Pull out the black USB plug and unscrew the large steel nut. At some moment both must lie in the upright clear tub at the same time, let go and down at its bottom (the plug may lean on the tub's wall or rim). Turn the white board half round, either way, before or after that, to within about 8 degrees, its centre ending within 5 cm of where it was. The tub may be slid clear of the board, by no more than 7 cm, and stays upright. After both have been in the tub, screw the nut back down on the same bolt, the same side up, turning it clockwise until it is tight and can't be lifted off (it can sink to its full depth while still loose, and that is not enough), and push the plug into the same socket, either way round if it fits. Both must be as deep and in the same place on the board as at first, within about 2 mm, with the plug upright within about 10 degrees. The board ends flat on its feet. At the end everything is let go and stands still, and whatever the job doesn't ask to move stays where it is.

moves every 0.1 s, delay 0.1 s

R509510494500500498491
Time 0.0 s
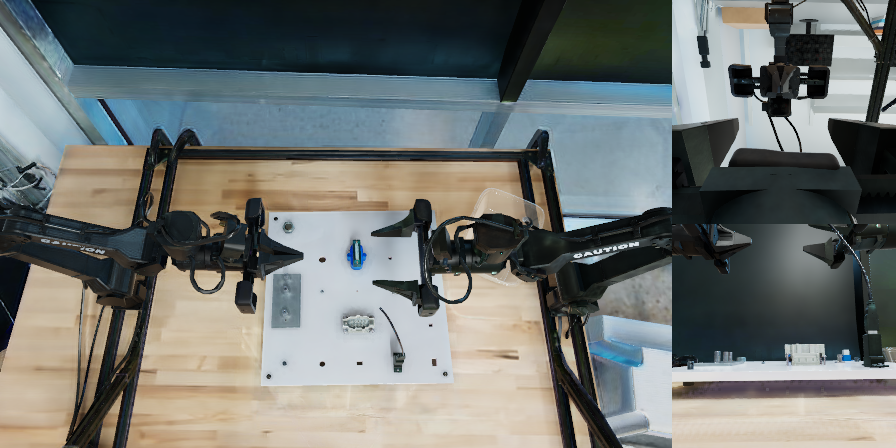C565 R513689326400502501500502400080

R519520488500500495491
R524527485500500493494
R515517491500500496500
R514516491500500496491
R519521488500500495491
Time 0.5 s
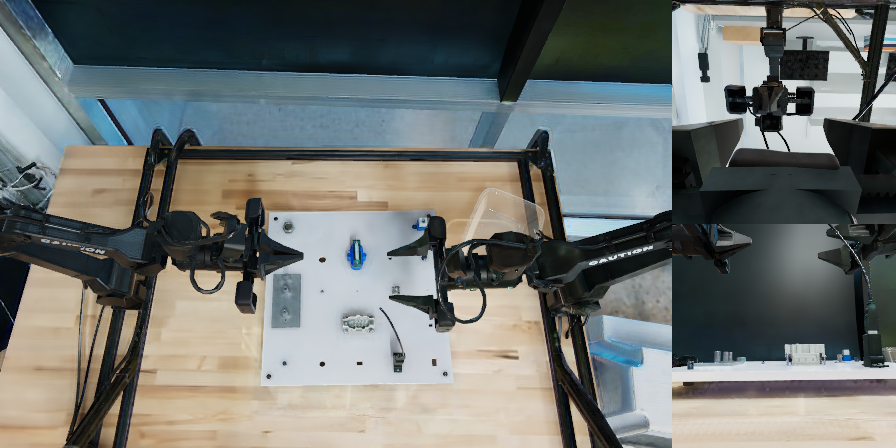C565 R521697321400509500500503400070

R524526486500500494494
R515517492500500496500
R514516491500500496490
R519521488500500495491
R524527485500500493494
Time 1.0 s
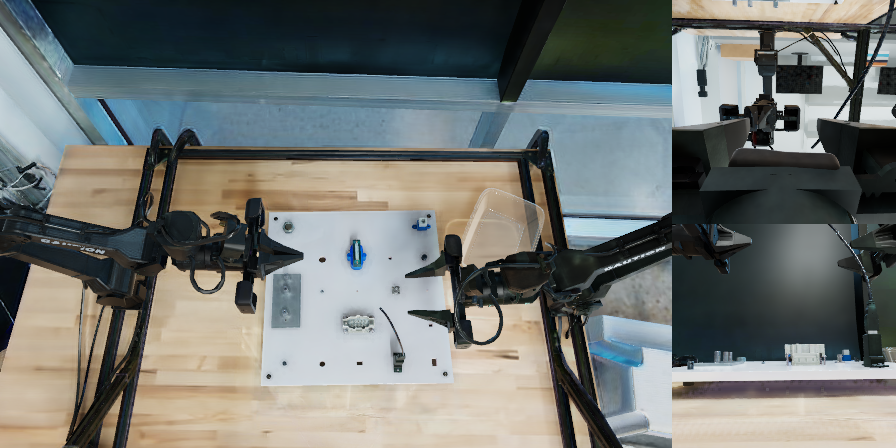C565 R530707315401517499501503400058

R515518491500500496500
R512518490500500496490
R514524487499500494491
R515524486500500493494
R507526485500500493493
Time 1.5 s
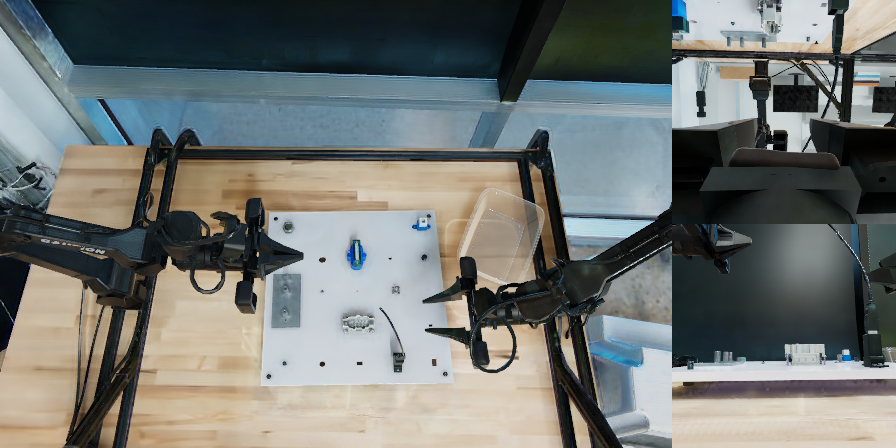C565 R539718308403526499502502400047

R500529482500500493493
R498529482500500494500
R499516490500500496500
R496513492500500497494
R492513492500500497494
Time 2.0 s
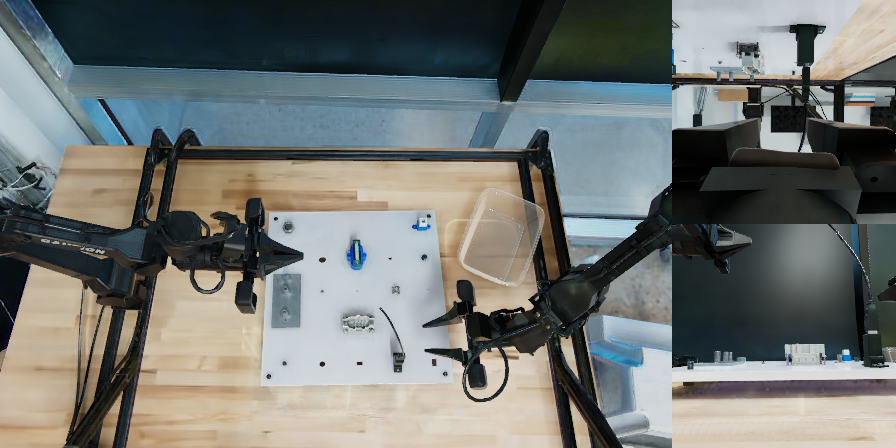C565 R539729301406535499502502400039

R492513491500500497500
R494510493500500497500
R495509494
R496507495500500498500
R497505495
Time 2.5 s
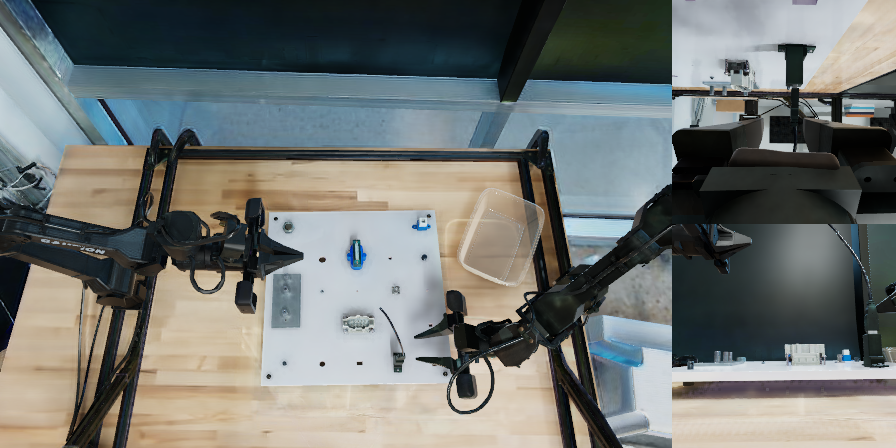C565 R536735298408539499502503400035

R497505497
R497504497500500499500
R497505497
R498505497500500498500
R499502498
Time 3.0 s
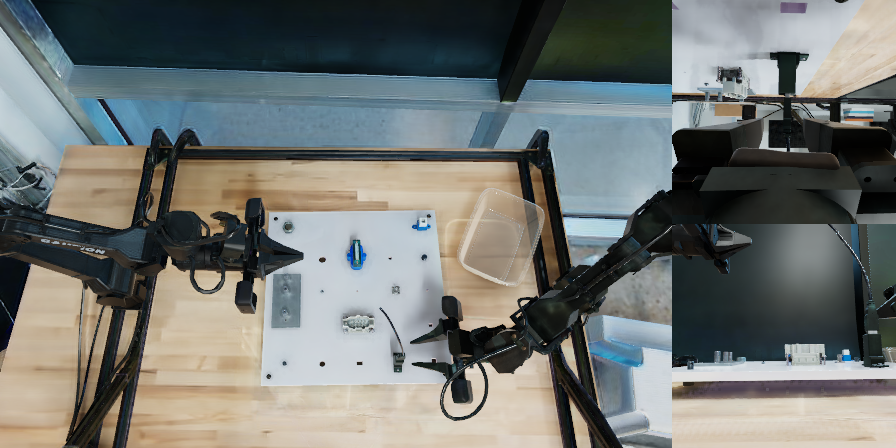C565 R535737296409541499502502400035

hold
hold
hold
R494503500
R490505500
R490506499
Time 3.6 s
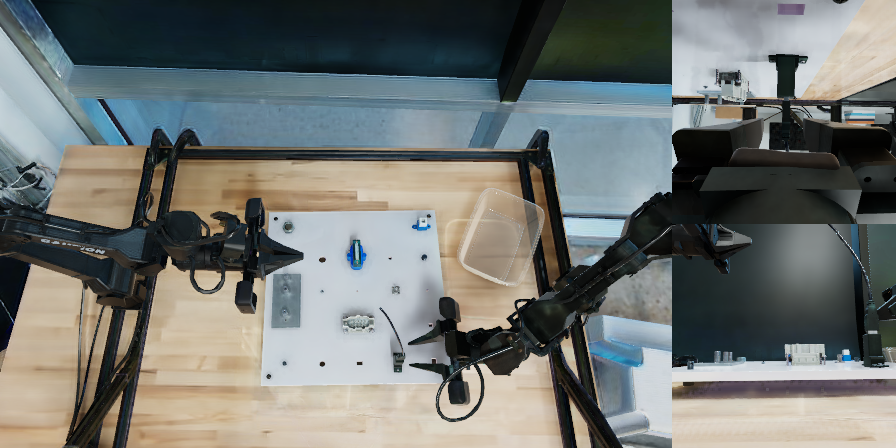C565 R533738296409542499502502400035

R494503499
R495502500
R495504500
R495503500
R495502499
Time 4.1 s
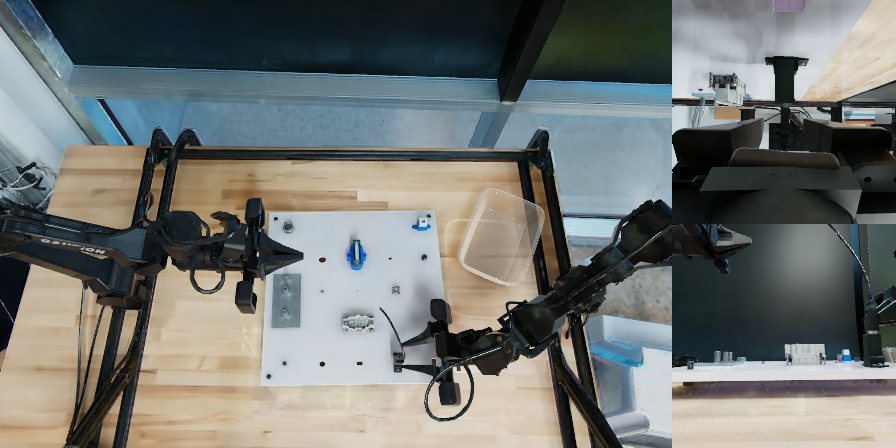C565 R530740295409542499502502400035

R494503499
R494503500
R497502500500500500465
R499501500500501501465
R500500499500500500478
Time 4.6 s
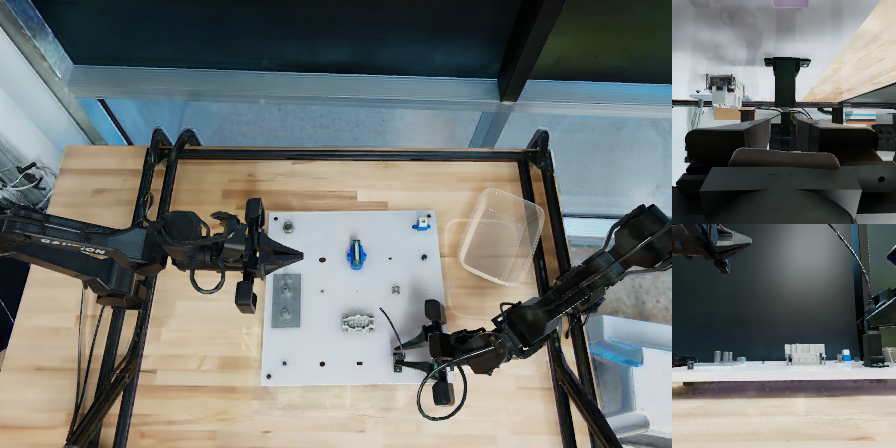C565 R528741295409542499502502400015

R501500501500500500494
R501500500500500500494
R501501500500500500494
hold
hold
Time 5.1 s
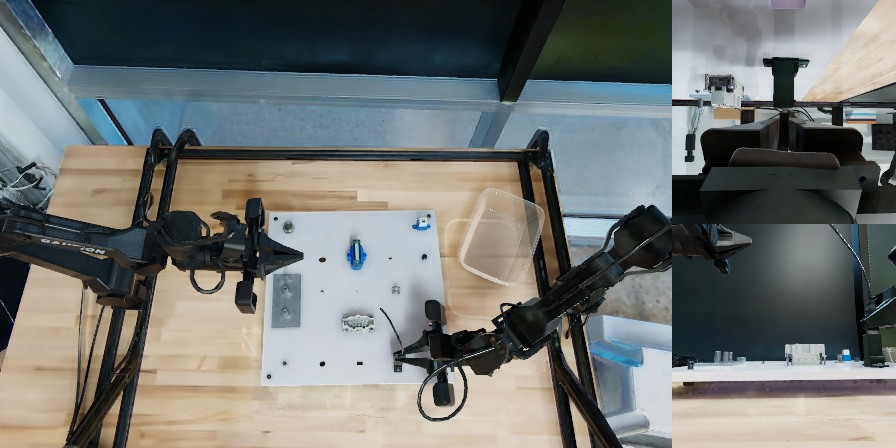C565 R528741295409542499502502400007

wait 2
R500499500
R500498500
R500497500
R499496500
R499496500
R499497499
R499497499
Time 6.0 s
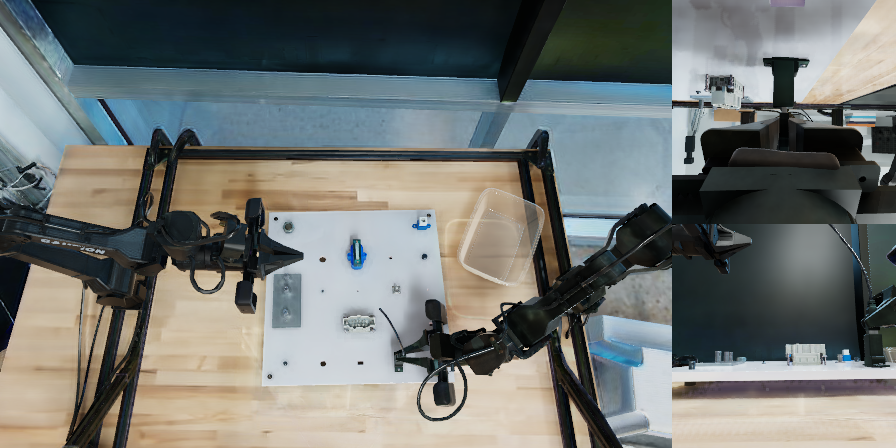C565 R528741295410543499502502400007

R498496500
R499496500
R499495499
R499495499
R499496499
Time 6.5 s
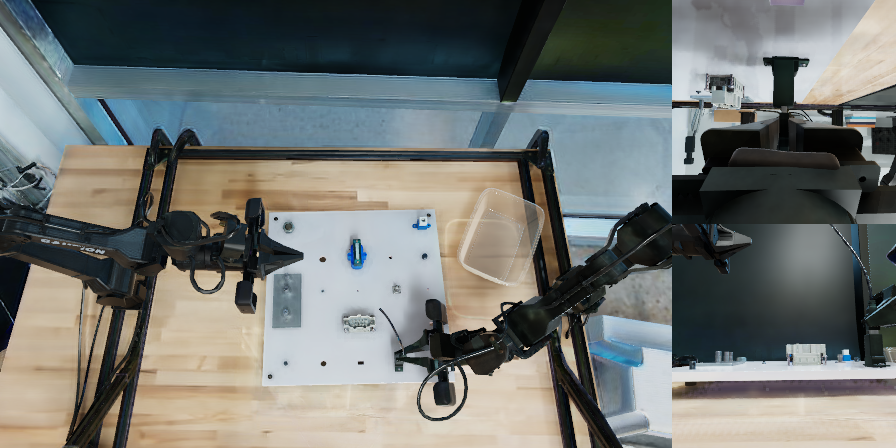C565 R528741295410544500502503400007

R498495499
R498495499
R498494499
R498495499
R498495499
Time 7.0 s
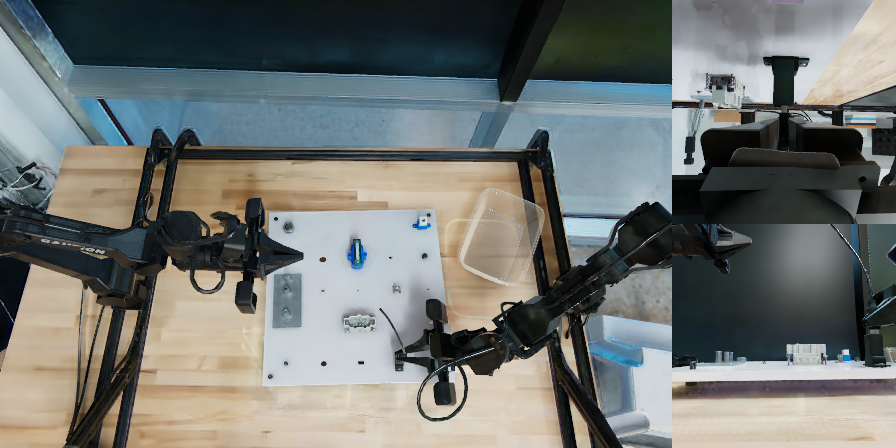C565 R528741295410544500502503400007

R498494499
R498494499
R498494499
R498494499
R498494499
